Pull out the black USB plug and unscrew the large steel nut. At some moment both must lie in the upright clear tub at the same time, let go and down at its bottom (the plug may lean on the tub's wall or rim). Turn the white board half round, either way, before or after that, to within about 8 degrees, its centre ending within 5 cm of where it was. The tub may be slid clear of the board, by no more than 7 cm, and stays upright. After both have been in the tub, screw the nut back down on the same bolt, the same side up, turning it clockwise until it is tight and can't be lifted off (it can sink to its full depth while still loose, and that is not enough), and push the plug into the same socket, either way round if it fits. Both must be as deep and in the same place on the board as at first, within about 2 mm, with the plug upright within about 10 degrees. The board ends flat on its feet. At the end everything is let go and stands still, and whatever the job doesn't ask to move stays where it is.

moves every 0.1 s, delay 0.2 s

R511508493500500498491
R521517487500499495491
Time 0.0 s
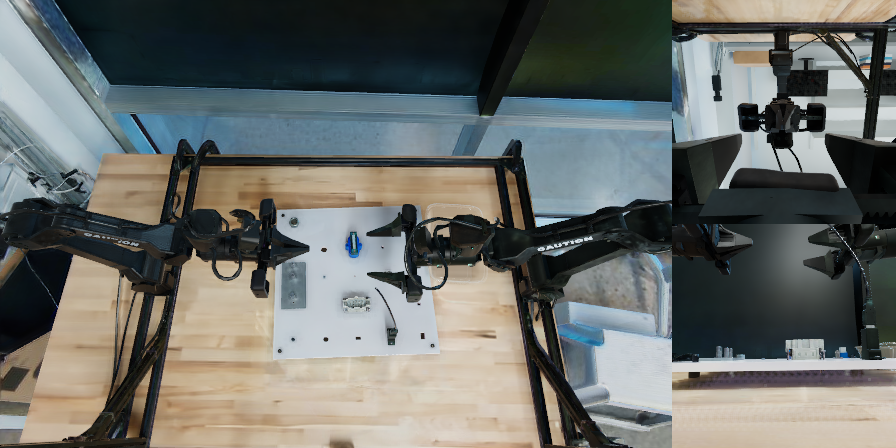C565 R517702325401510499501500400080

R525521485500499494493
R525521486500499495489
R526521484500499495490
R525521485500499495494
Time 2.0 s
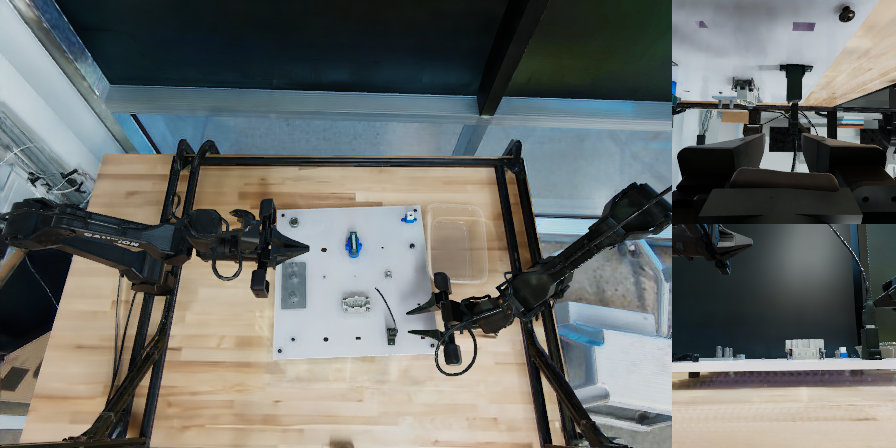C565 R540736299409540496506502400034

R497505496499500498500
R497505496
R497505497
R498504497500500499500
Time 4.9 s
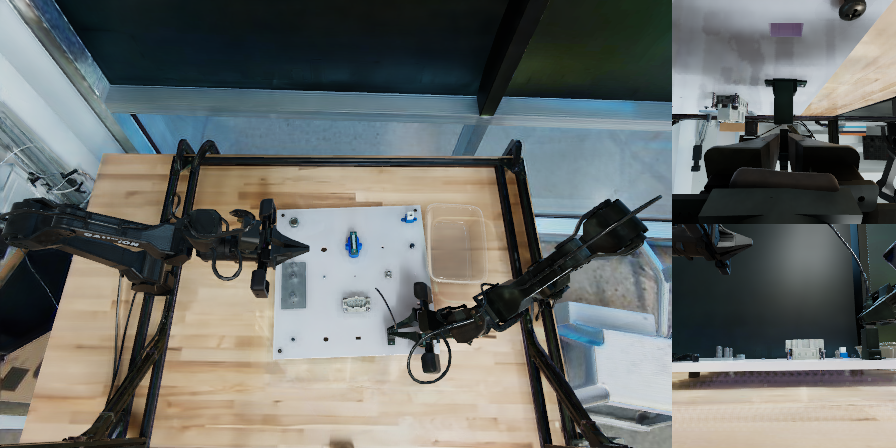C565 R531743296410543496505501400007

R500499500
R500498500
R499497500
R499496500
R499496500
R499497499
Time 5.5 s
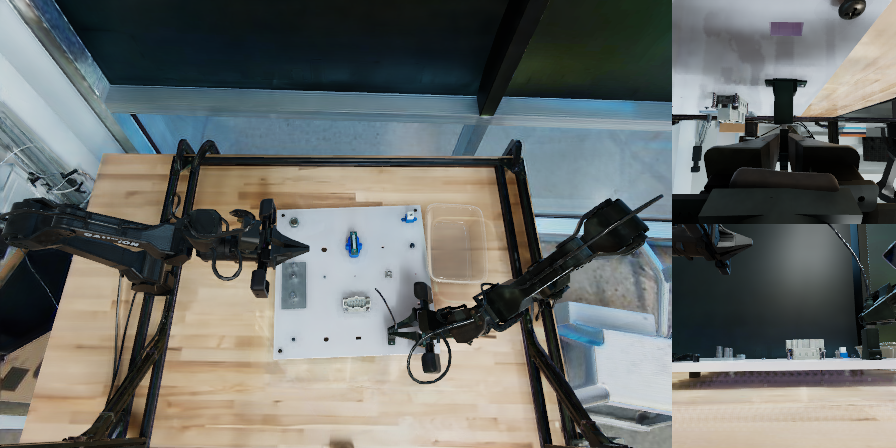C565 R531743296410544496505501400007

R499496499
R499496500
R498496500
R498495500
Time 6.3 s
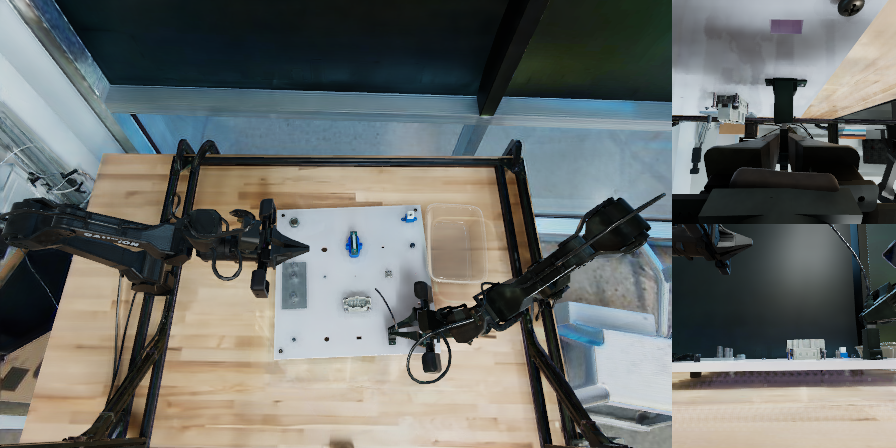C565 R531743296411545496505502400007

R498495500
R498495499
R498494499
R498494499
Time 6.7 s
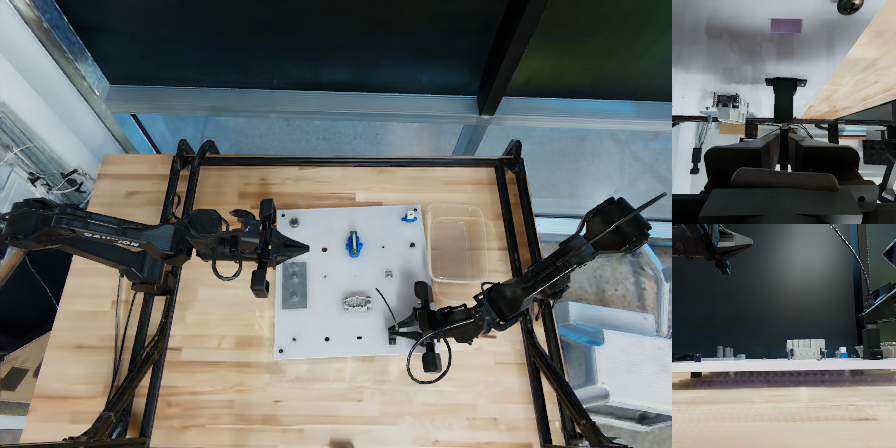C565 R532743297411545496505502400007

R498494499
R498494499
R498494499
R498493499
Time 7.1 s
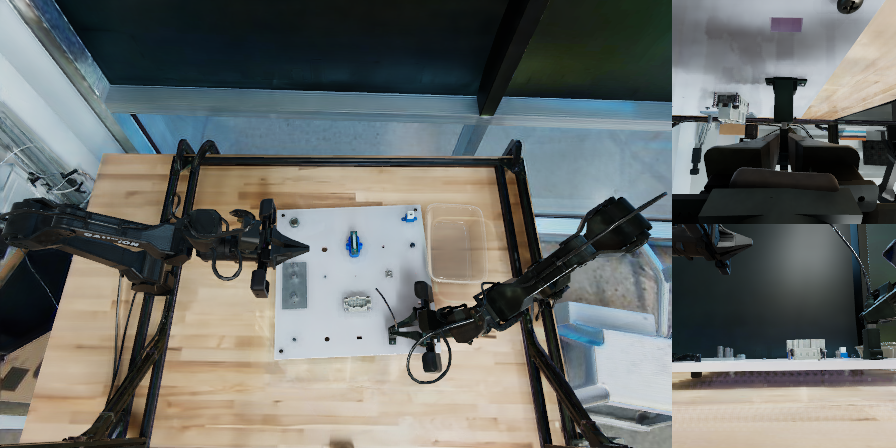C565 R532743297411545496505502400007

R498493499
R498493499
R498493498
R498492499
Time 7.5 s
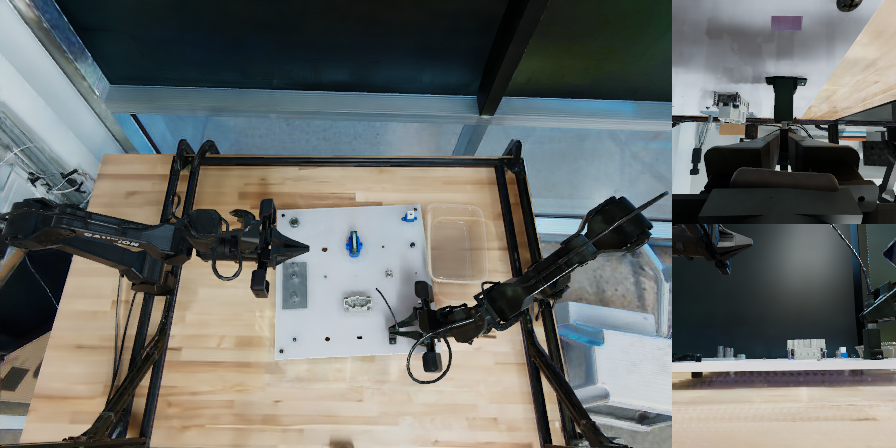C565 R532743297411546497505502400007

R497491499
R498491499
R498488499
R497486499
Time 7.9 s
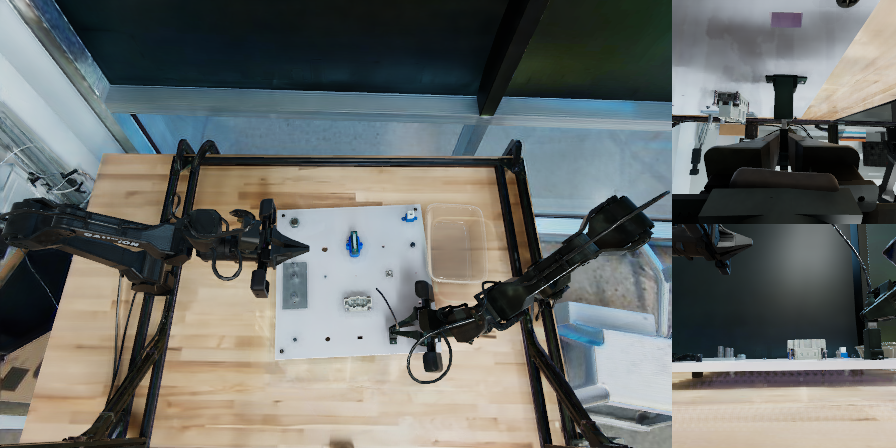C565 R532742297411546496505502400007

R497482499
R497479499
R499491500
R500497499
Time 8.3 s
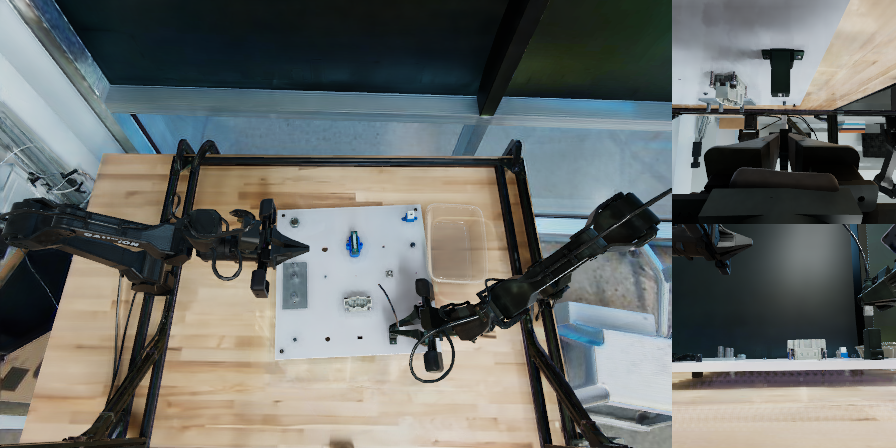C565 R531737296410543496505501400007

hold
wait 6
R507500511497507496493
R513499521494514493493
R516497526491517492493
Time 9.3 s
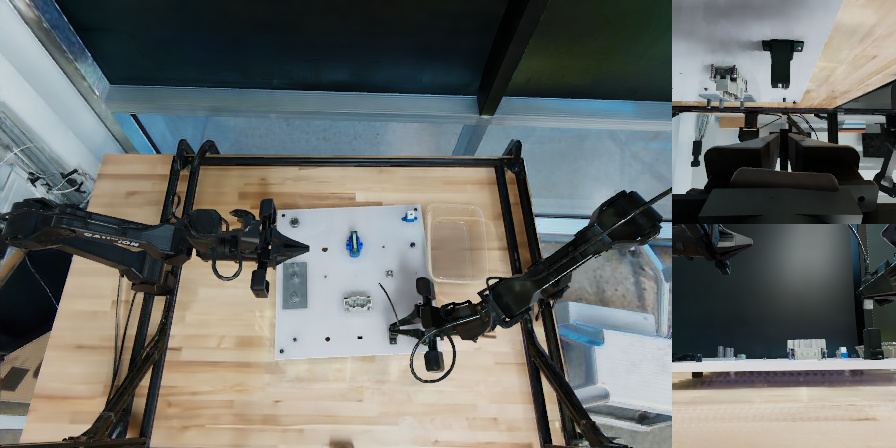C565 R531734296410544497504501400007

R517497526491516493493
R518498526491516493493
R518499526492517492493
R518500526492517492493
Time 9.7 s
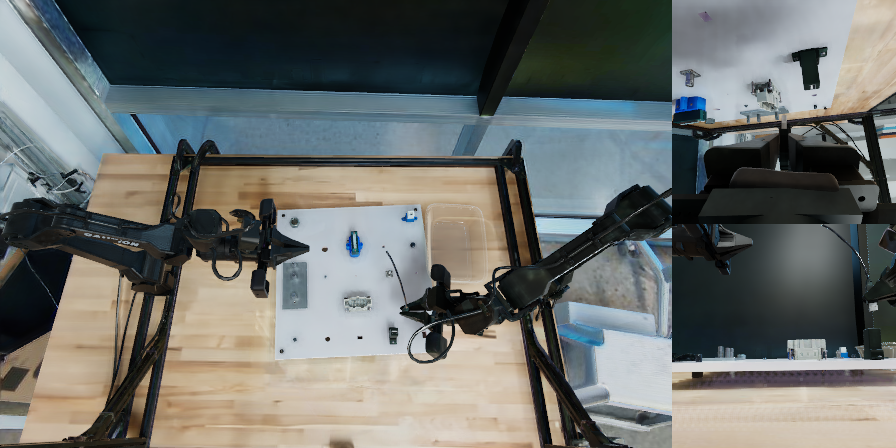C565 R538733306416553511481491402007

R518500527492517492493
R518502526491516492493
R517501525491516493493
R516503523492516493493
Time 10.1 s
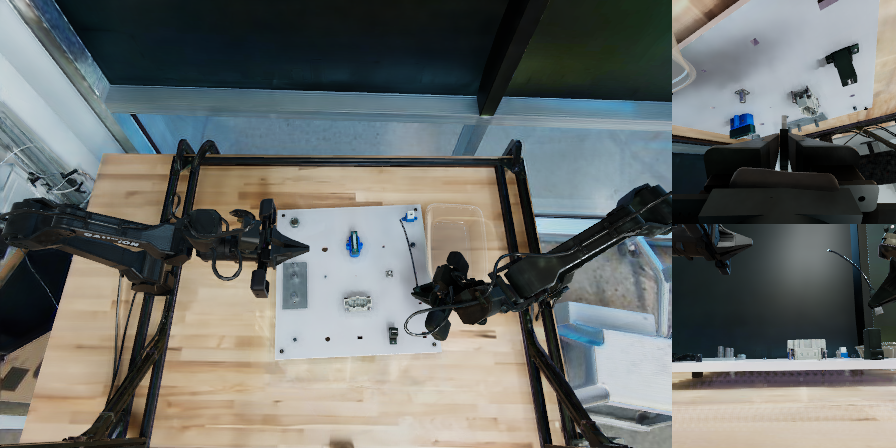C565 R545733317427564524457484411007

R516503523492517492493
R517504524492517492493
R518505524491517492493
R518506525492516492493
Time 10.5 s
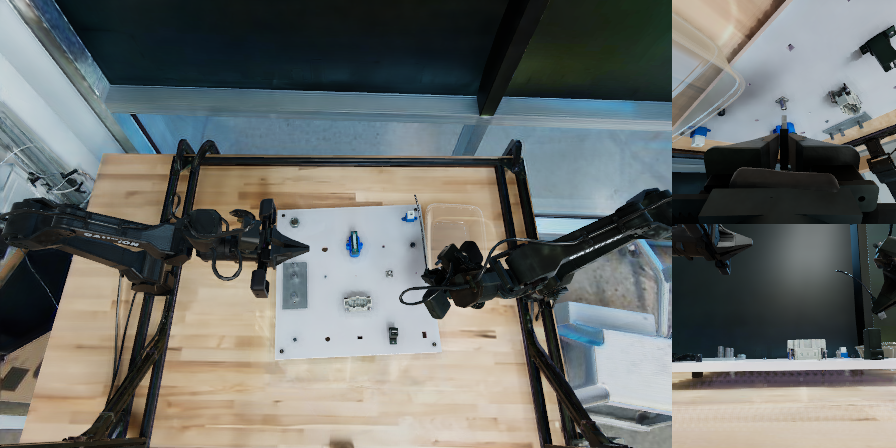C565 R551734327441574532436481426007

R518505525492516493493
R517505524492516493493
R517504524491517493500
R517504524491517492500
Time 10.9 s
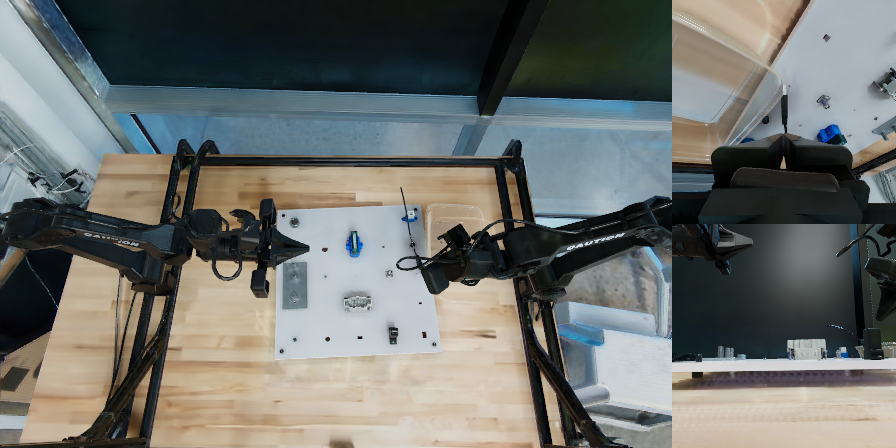C565 R558736337457583536419482445000

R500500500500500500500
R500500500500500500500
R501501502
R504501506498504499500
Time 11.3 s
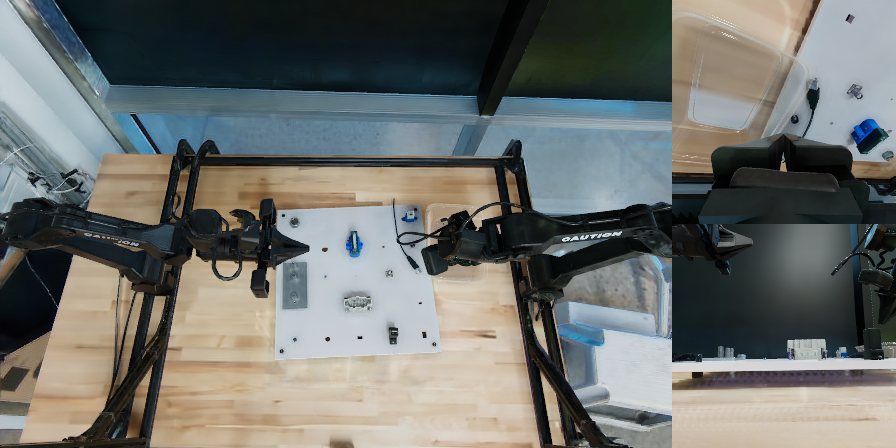C565 R562736342466587535411483457000

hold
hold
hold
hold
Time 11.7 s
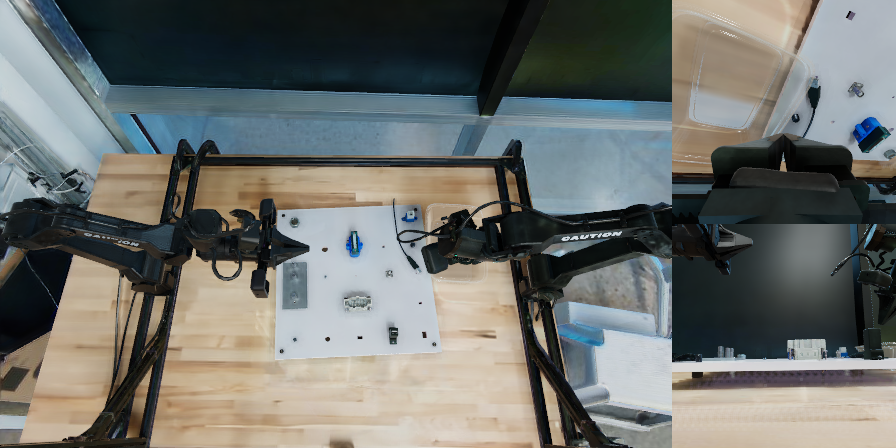C565 R563737343468588535410483460000

R494503498498499493514
R489506497496499486507
R486507497495499483507
R486507496494499483500
R485507497495498483508
R485507496494498483507
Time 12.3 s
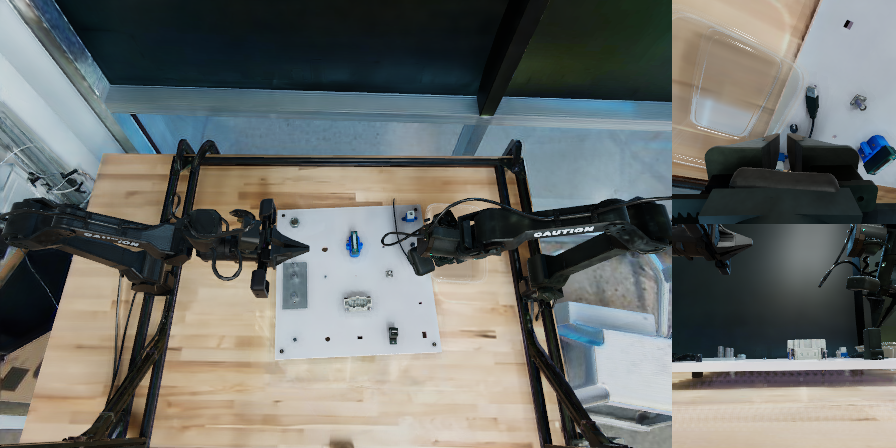C565 R559739342484594530408498460007

R485507496495498483509
R486507497495499483506
R487507497495499483509
R488507496494499483506
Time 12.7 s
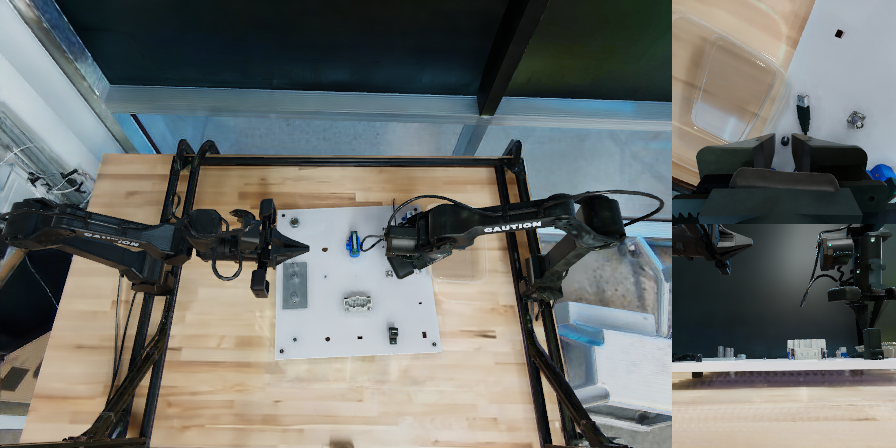C565 R553742341507597523411517457016

R489511497494498484506
R491512498495498485500
R495509499497499490500
R497507499498500494500
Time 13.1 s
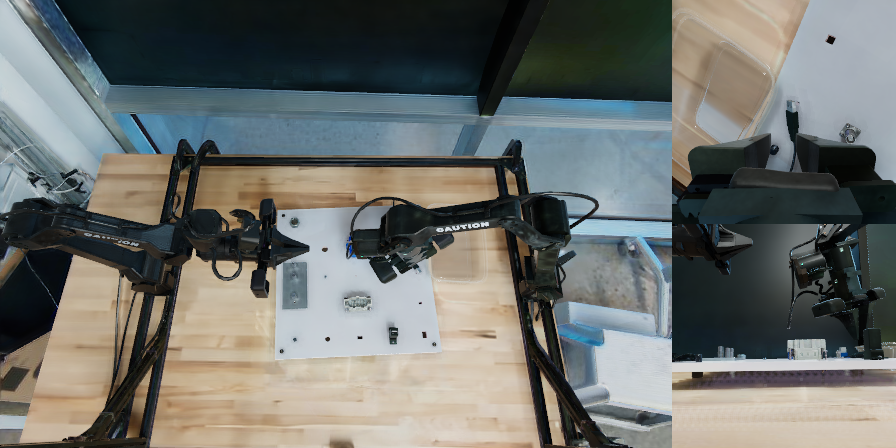C565 R548746340529594516418533454024

R500508499498500495500
R499508500499499496500
R499507500499499496500
R499506499499499497500
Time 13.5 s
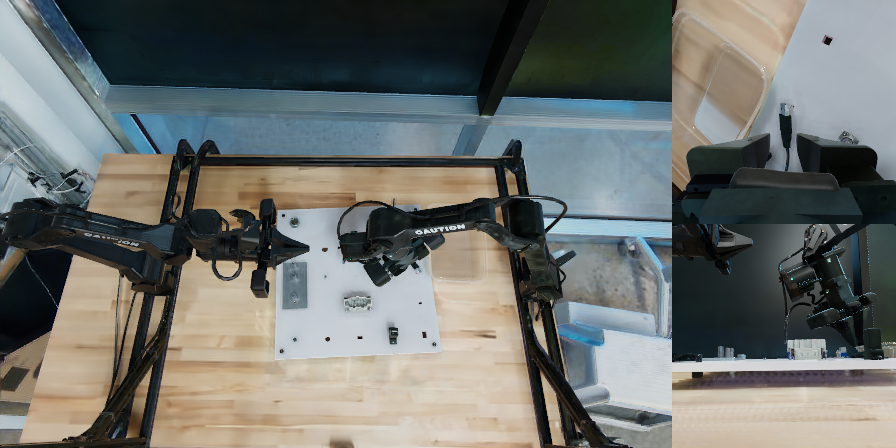C565 R547749340538592514421540453025

R500506499499500497500
R500506500499500496500
R500504500499500497500
R500502500
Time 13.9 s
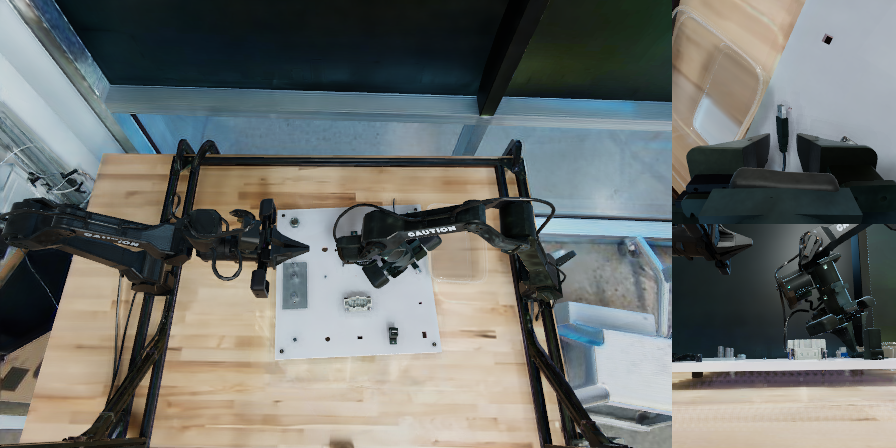C565 R547752340542590513423543452025

hold
hold
hold
hold
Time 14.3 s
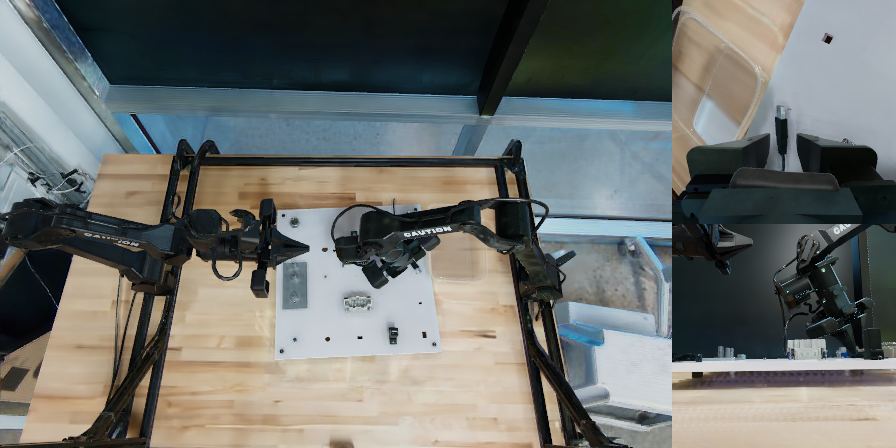C565 R547752340544589513424544452025

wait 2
R502502500
R504504500
R504504501
R504503501
R504504501
R503504501
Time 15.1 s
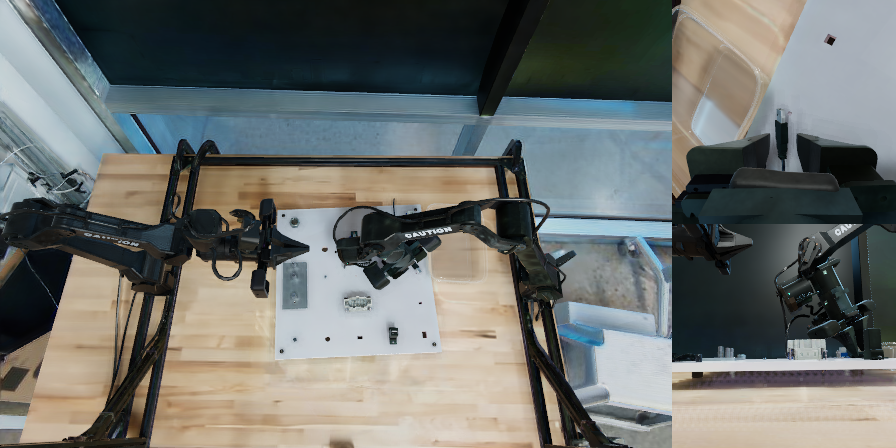C565 R548754340544589512424544451025

R502503501500500500495
R501503502500500500495
R501503501500500500494
R501502500
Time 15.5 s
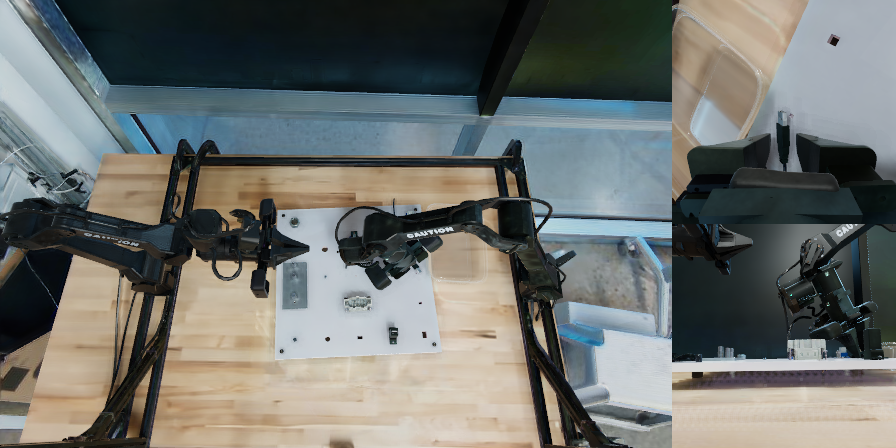C565 R549755340543589512424543451023

R501502500500500499479
R501502500500500499481
R501501501500500500490
R500500500500500500490
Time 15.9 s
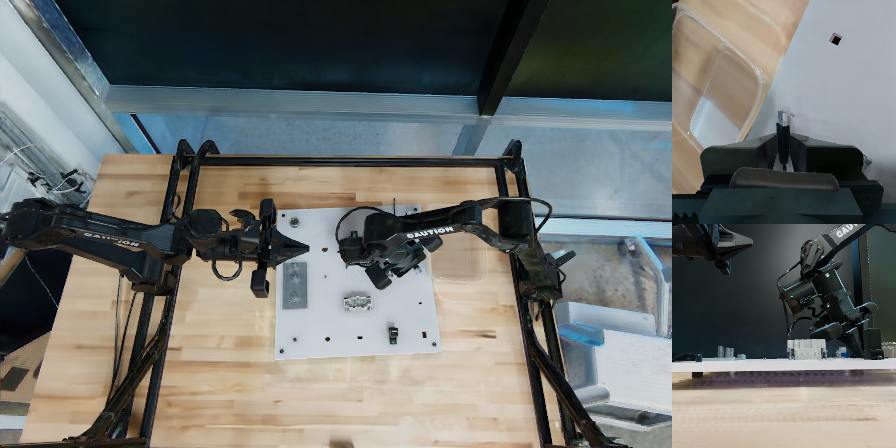C565 R550755340544589513425544451011

R500500500500500500490
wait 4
R501499500504500502490
R501497500508500505490
R501496500511500506490
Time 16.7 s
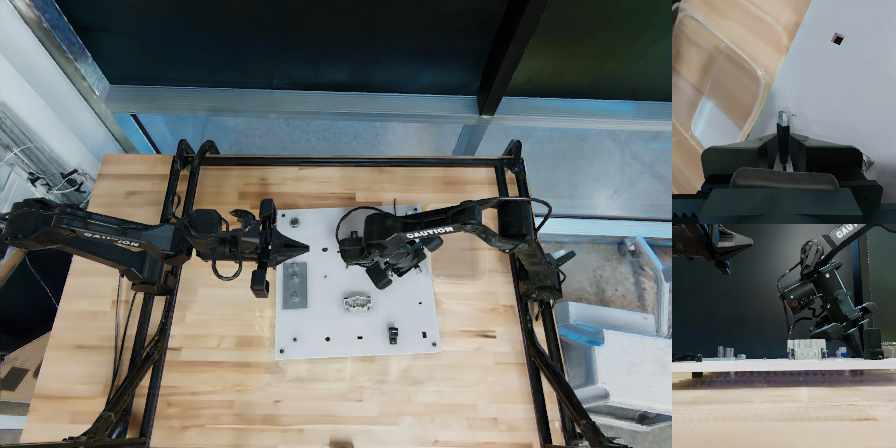C565 R550755340544589513425544451010

R499495500511500507490
R501495501510503508490
R500495501510506511490
R501495501510508512490
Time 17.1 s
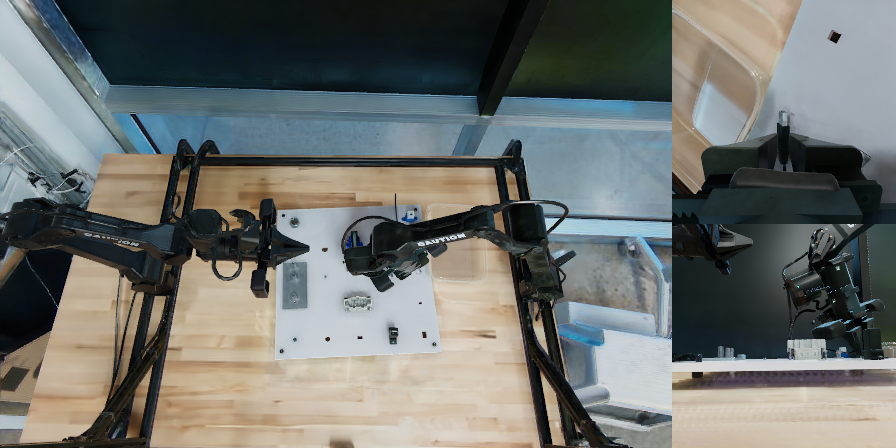C565 R549754340535590525421543457010

R501495501510508513491
R501495501510509513491
R501495501510509514491
R501496501509509514491
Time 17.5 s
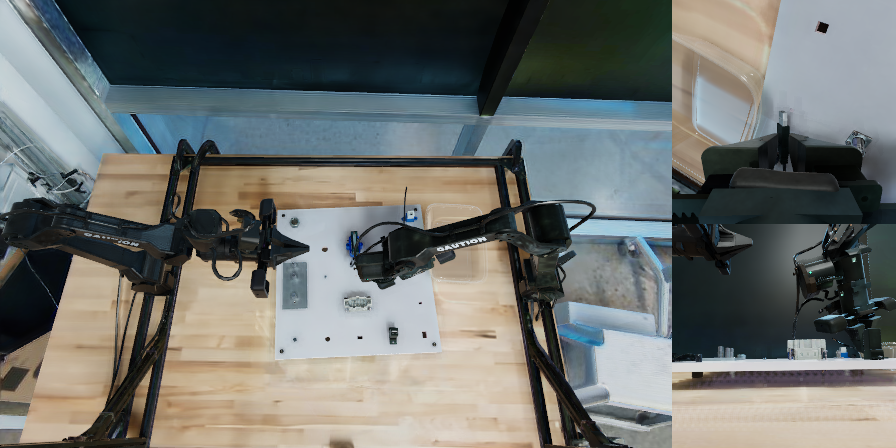C565 R549752340523591535410533471010

R501496502509509514491
R501496501509509513491
R501495501510509513491
R500495501510509514491
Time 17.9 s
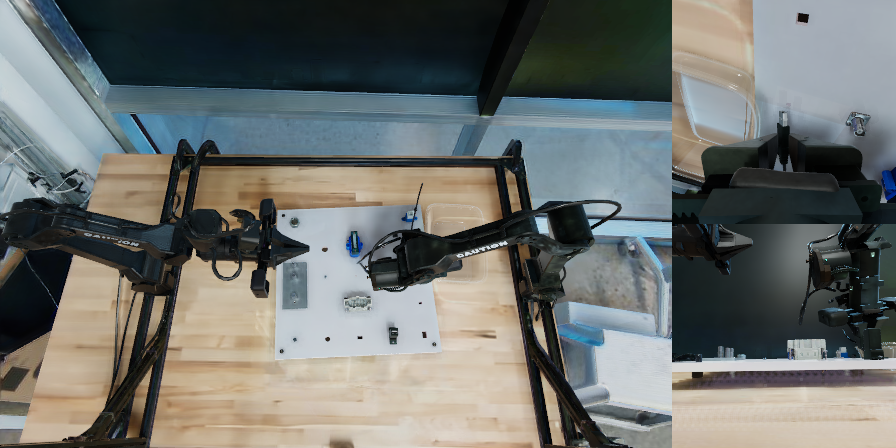C565 R550750340510589544403518485010

R501495501509509514491
R500496501505505508491
R500498501502501503491
hold
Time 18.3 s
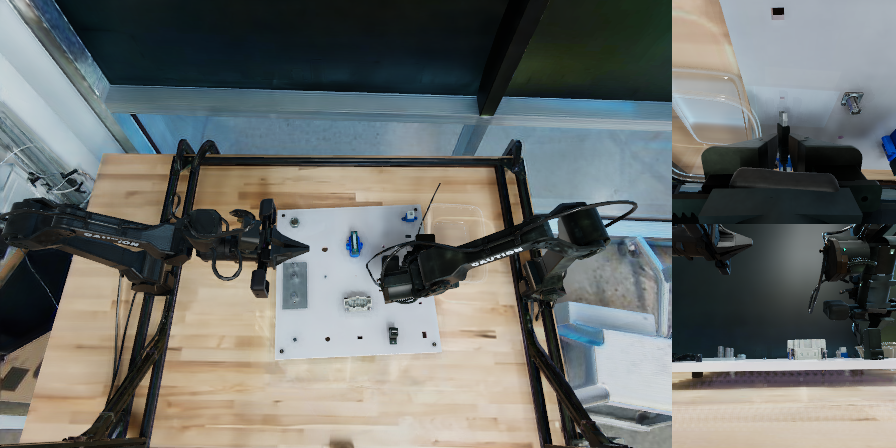C565 R550749340500584555400501498010

hold
hold
hold
R505488503
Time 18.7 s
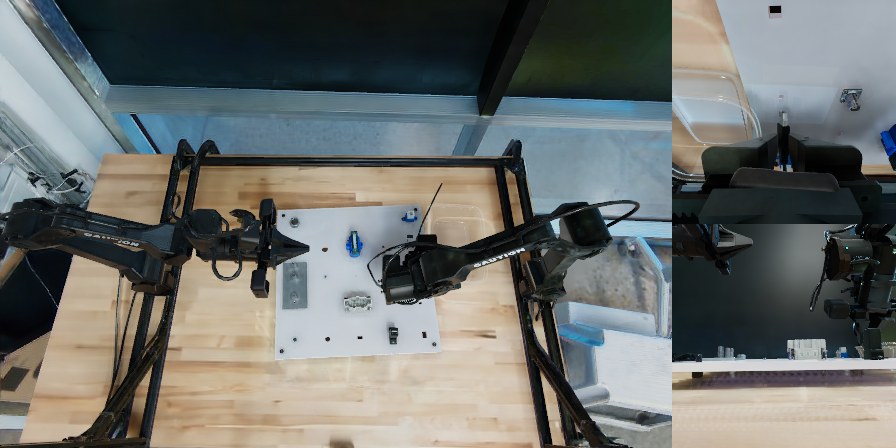C565 R550748340499583556400500498010

R508476506499500501491
R516478513
R522487518499500502491
R526495521499500503491
R528499522498500503491
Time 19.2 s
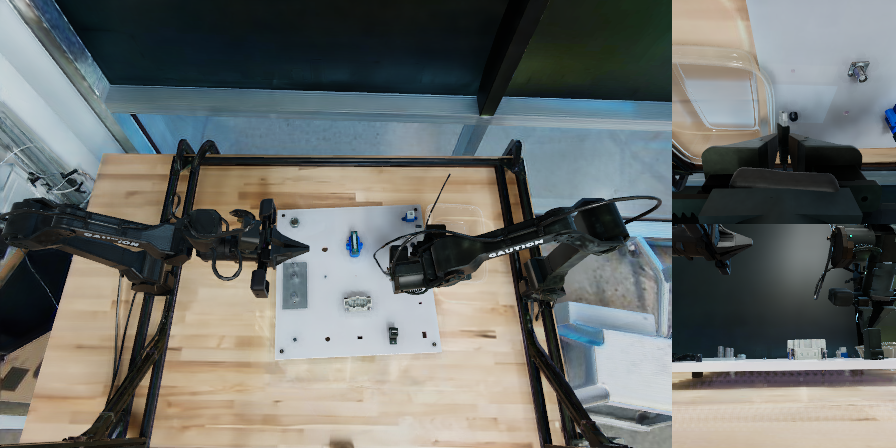C565 R555741344498584555400499498010

R518500514
R518501515
R521500518499499502491
R518501515
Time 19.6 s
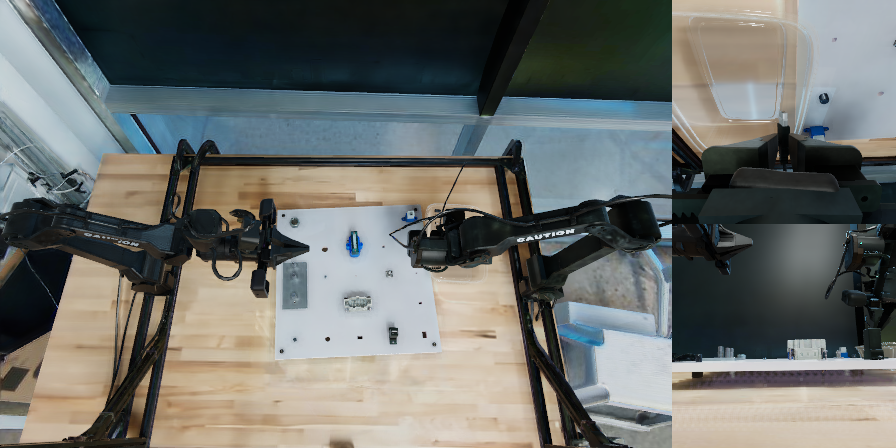C565 R564740352495585553400496498010

R514506510
R512509509499500501491
R512510510
R507510506
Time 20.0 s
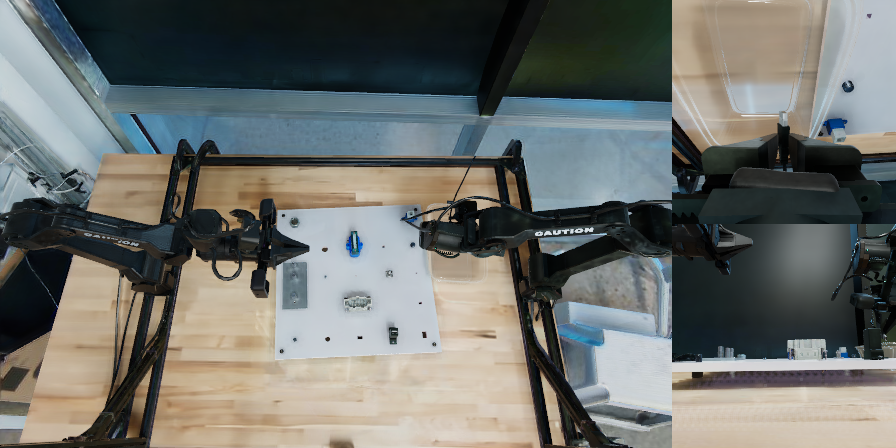C565 R570742357493585552400494498010

R503509503
R502508502
R502507502
R502507502
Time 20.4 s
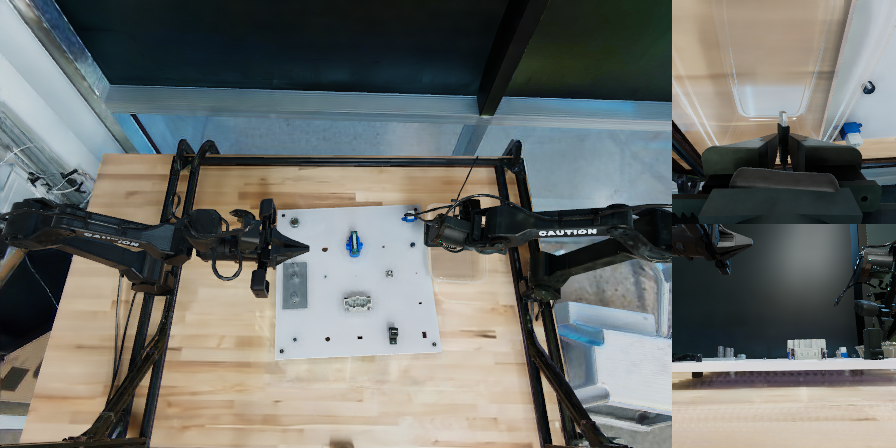C565 R573745359493586551400493498010

R502506501
R502506501
R502506501
R501503501
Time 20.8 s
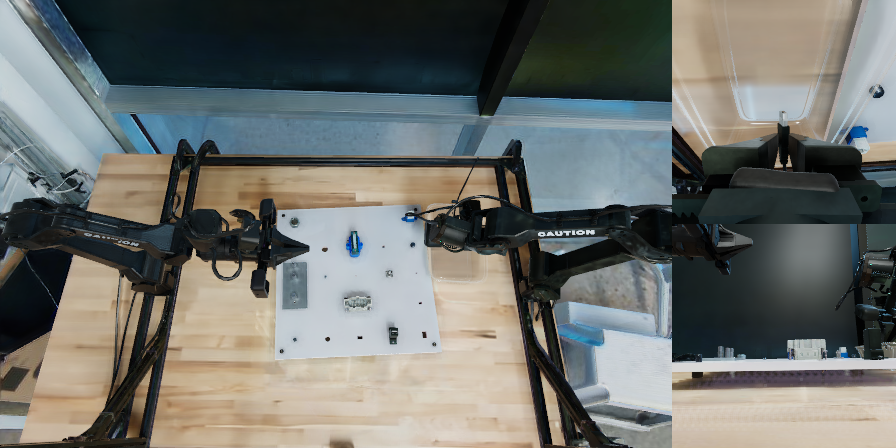C565 R574748360493586551400493498009

hold
hold
hold
R499507500500500501491
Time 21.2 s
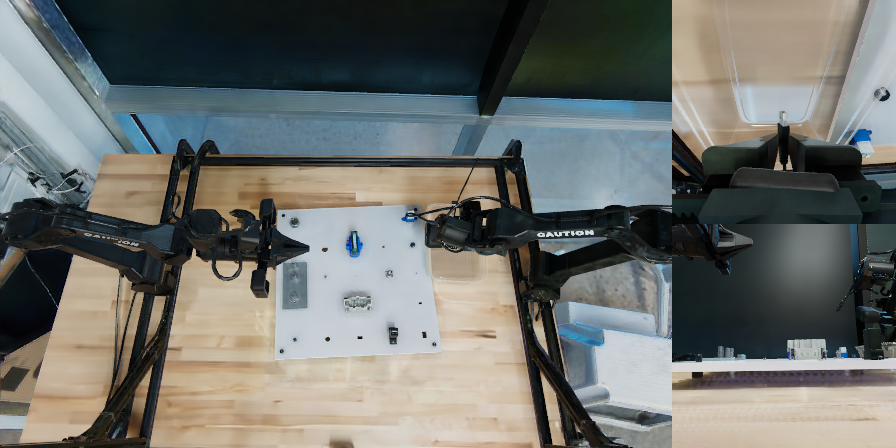C565 R574749360493586551400493498009

R498512500
R499514500
R500511500
R501509500
R500508499
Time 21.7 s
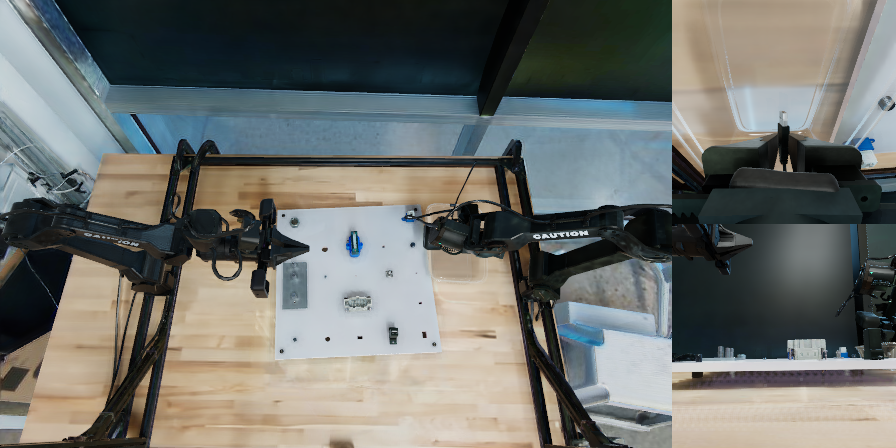C565 R574753360492586551400492498009

R500507500
R500504500
R500504500
R500506500
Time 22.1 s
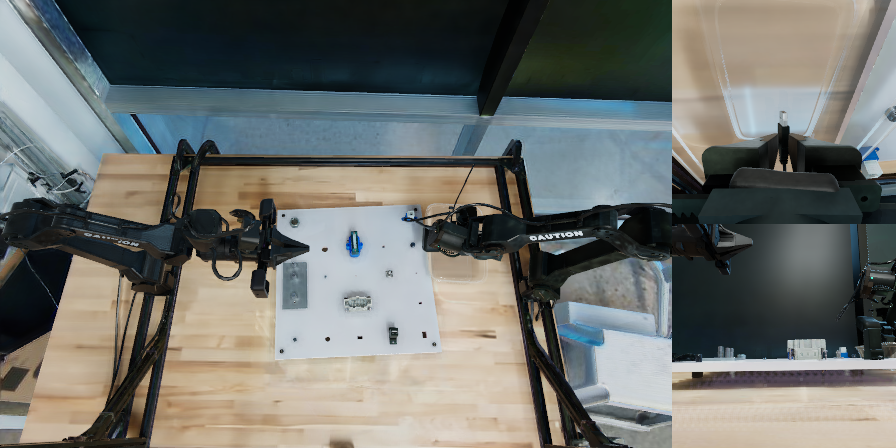C565 R574756360492586551400492498009

R501506500
R501504500
hold
R500500500499500501514
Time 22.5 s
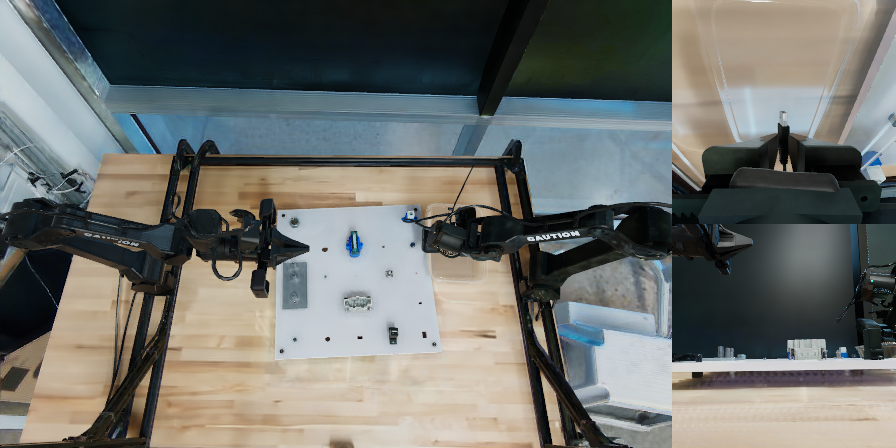C565 R574757360492586551400492498009

R500500500499500500505
hold
hold
hold
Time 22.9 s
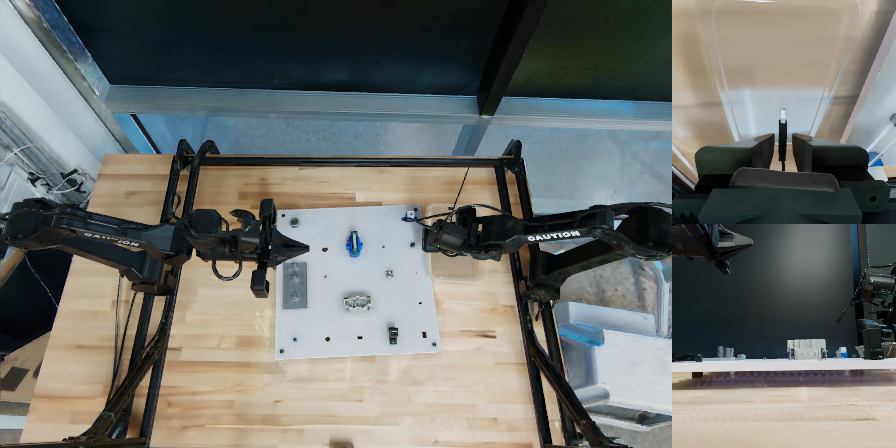C565 R574757360492586550400492498016

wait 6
R501495497500500500508
R502489493500500500508
R502474485500500501511
R504462478500501501506
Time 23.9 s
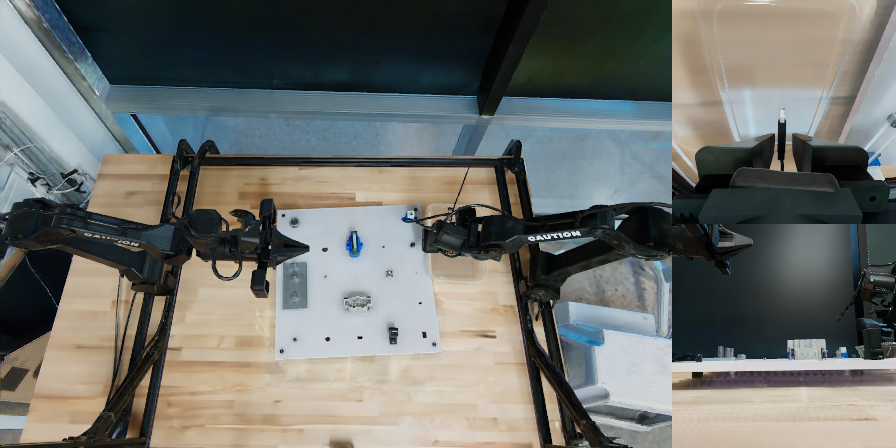C565 R574756359492586550400493497018

R497464476499503501508
R490472476497506501505
R481484479493511503508
R477492481491514503505
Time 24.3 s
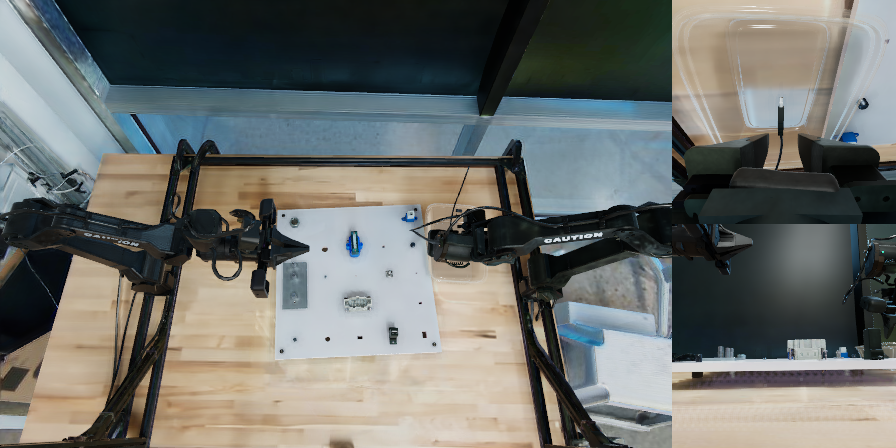C565 R574745352493586550400492498027

R473497483490516503507
R471498482490516504505
R471499482490516504508
R471499482490516503506
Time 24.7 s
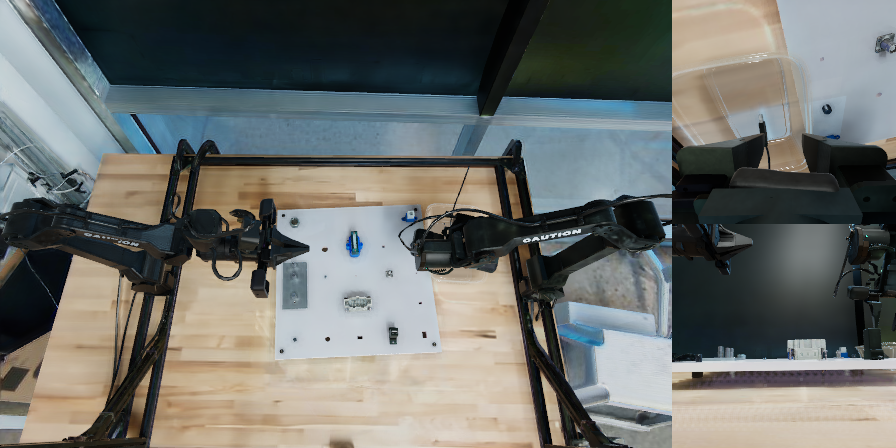C565 R565740344497591542402489517035

R470498482490516503507
R470498482490516504505
R470498482491516504507
R470498482490516503505
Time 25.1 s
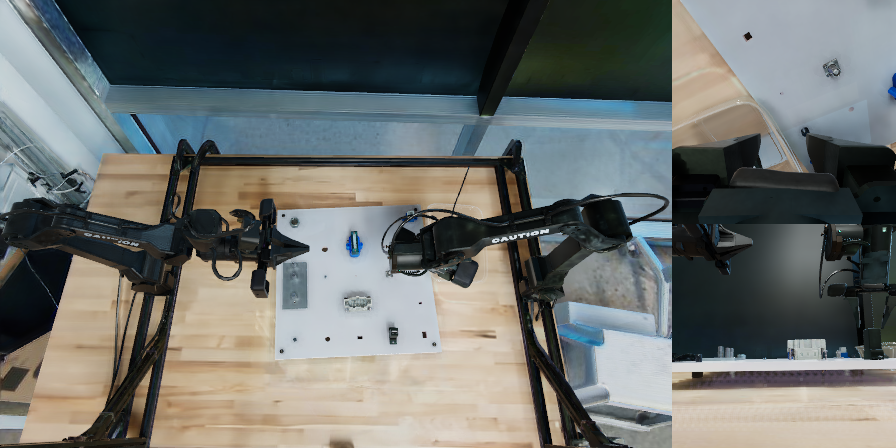C565 R552740336501596529410489543045

R470499481490515503507
R470499482490515504506
R471499482490516503508
R472499483490516503505
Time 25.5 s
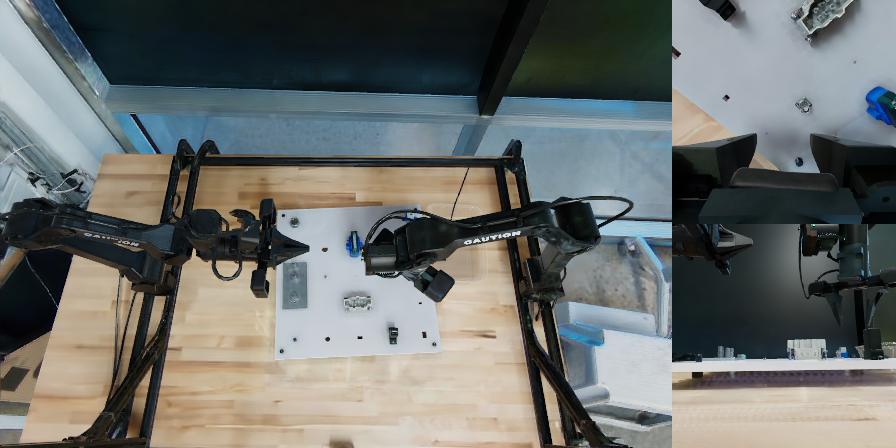C565 R540740329502599516423492563052

R470502482492513503506
R471504482494509502500
R477503487496506502500
R482504489498503501500
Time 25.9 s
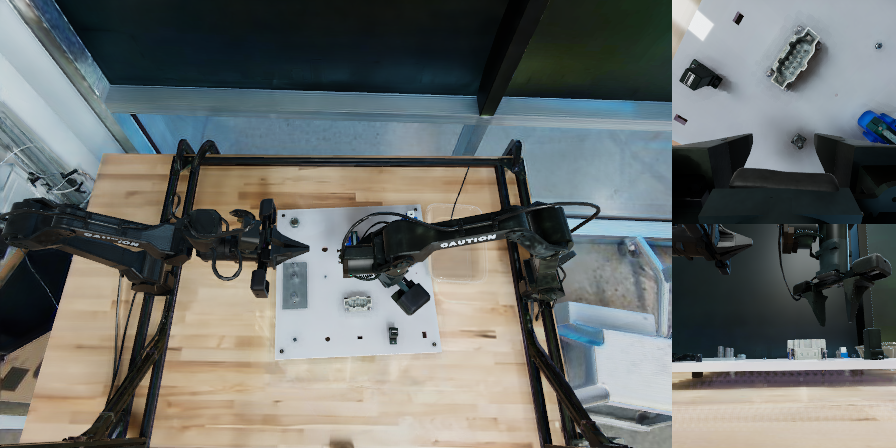C565 R528740322500600504437497578060

R484505491
R486506491
R488504494
R491504495
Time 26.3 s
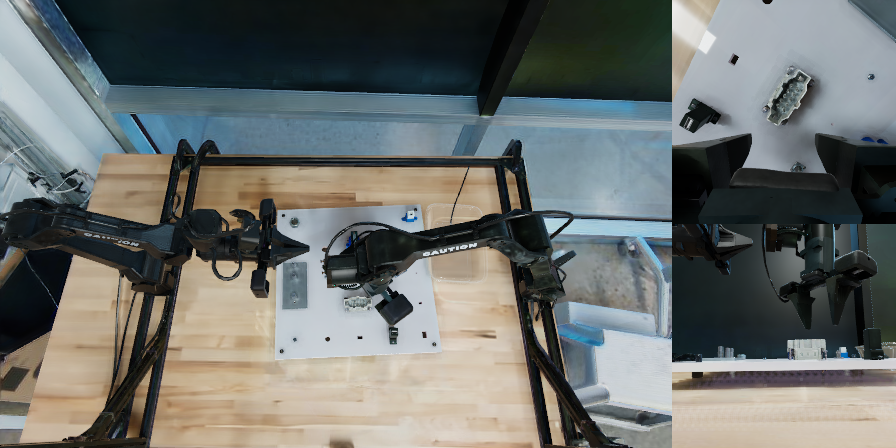C565 R521742318499600502440498580061

R493503497
R494503497
R494502498
R495502497
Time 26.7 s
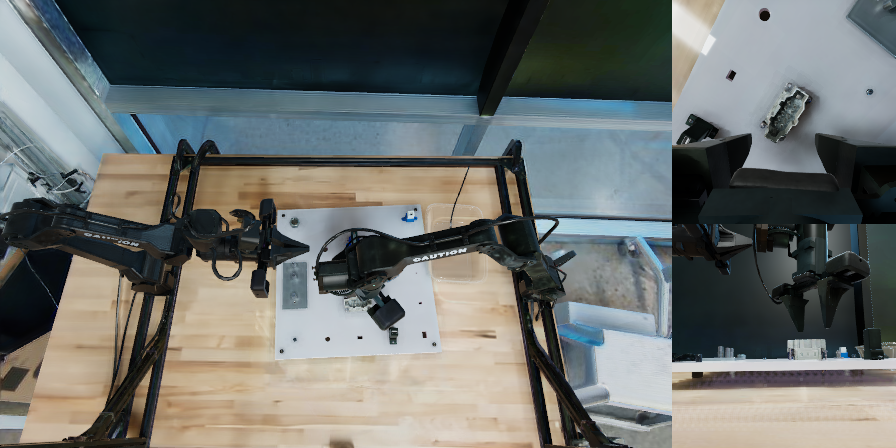C565 R517744315499600502440498580061

R495502498
R496502497
R498501499
hold
